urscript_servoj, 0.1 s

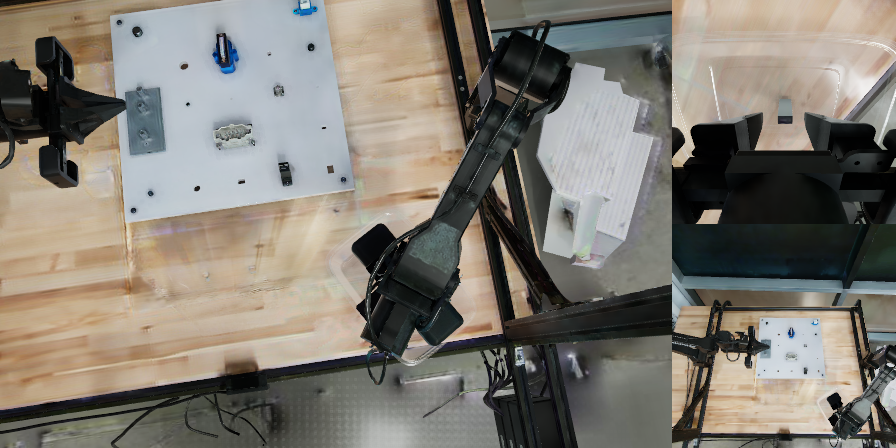R joints 54 106 73 -56 1 24, 195 268 56, 1 0 -100, -51 86 -1, 46. Camera 310 355 983, -3 -21 -98, -99 14 0
servoj([0.9472, 1.8565, 1.2736, -0.9836, 0.0158, 0.4113])
rq_move(110)

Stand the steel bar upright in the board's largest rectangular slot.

servoj([0.9440, 1.8663, 1.2617, -0.9646, 0.0110, 0.4081])
rq_move(111)
